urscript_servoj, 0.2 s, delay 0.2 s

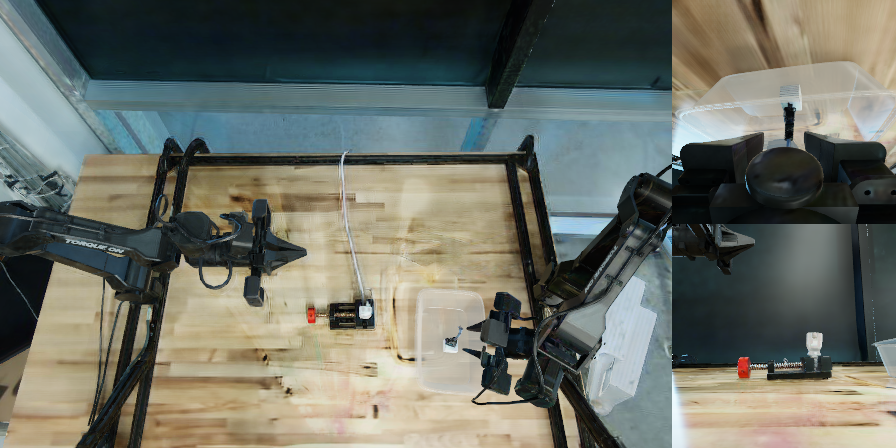R joints 58 72 33 -40 40 68, 203 117 82, 63 -20 -75, 27 96 -4, 40. Camera 462 305 1038, 2 -42 -91, -100 -1 -2
servoj([1.0099, 1.2481, 0.5836, -0.7009, 0.6927, 1.1913])
rq_move(126)

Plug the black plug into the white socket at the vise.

servoj([0.9412, 1.3135, 0.5426, -0.5379, 0.6795, 1.1016])
rq_move(129)
